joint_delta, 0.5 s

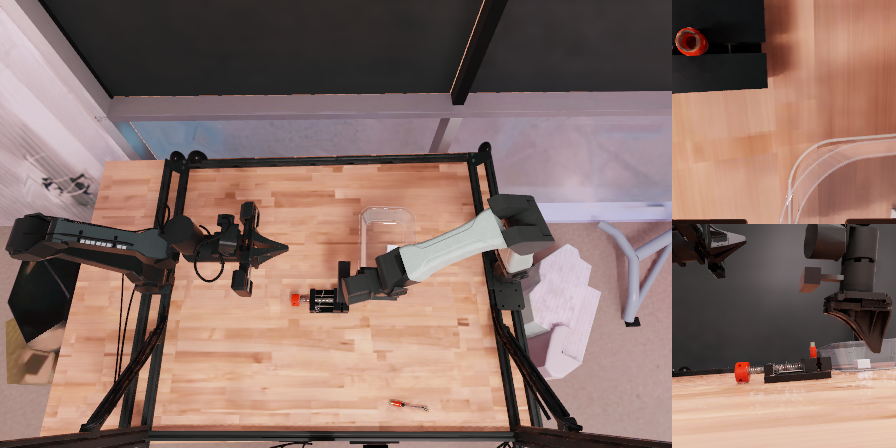R joints 13 108 73 -52 14 15, 305 40 47, 11 -22 -97, -5 -97 22, 8. Camera 441 312 1067, 0 -40 -92, -100 1 0

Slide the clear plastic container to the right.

R485476479533482491492
